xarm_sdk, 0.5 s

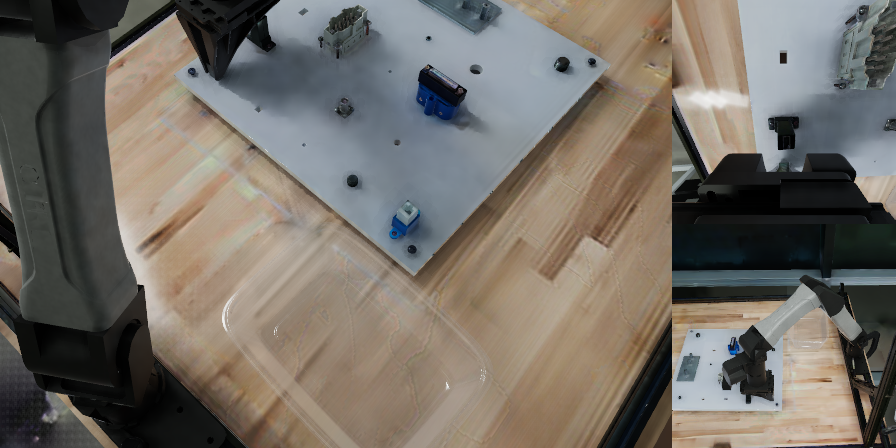R 312 208 46, 0 -4 -100, -5 -100 4, 13. Camera 58 -207 535, 34 30 -89, 65 -76 0
arm.set_servo_cartesian([311.7, 207.9, 45.9, 177.9, -0.3, -3.1])
arm.set_gripper_position(154)

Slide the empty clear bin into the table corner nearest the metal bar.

arm.set_servo_cartesian([311.9, 208.5, 45.8, 179.1, 0.6, -2.5])
arm.set_gripper_position(456)
